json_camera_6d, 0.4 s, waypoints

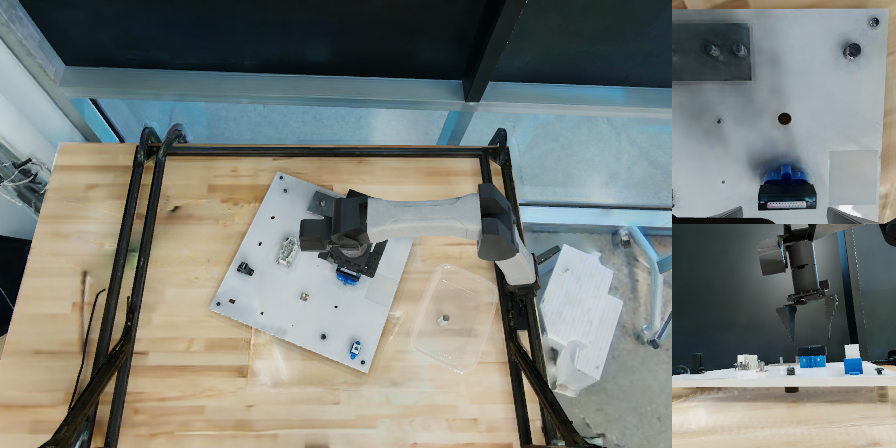R 26 97 1016, 8 19 98, 93 35 -15, 74. Camera 1067, 2 -40 -92
{"arm": {"position": [0.026, 0.097, 1.016], "rotation": [0.368, -0.918, 0.144, 0.926, 0.348, -0.146], "gripper": 0.074}}

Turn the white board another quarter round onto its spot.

{"arm": {"position": [0.027, 0.117, 1.060], "rotation": [0.355, -0.923, 0.146, 0.931, 0.335, -0.145], "gripper": 0.074}}
